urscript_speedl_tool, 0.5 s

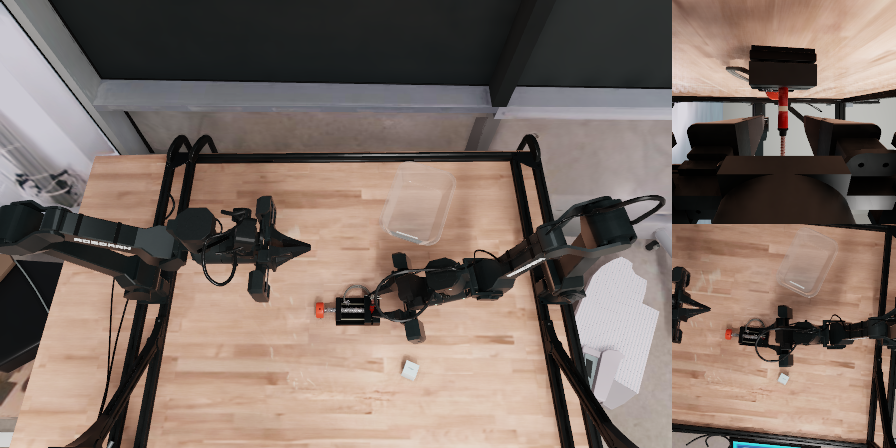R 64 962 276, -92 39 -10, 11 0 -99, 41. Camera 1033, -2 90 44, 100 2 0

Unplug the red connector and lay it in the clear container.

speedl(in_tool([0.002, -0.001, 0.008, 0.00, 0.01, 0.01]), a=5)
rq_move(123)
